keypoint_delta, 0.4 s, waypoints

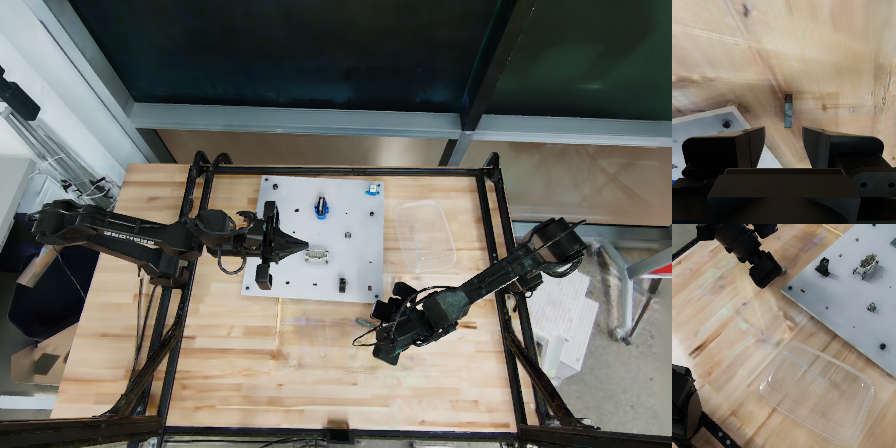R 106 960 191, -45 87 19, -36 2 -93, 36. Camera 1025, 0 90 44, 100 0 0

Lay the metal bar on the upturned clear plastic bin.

R476538505500499504497500496
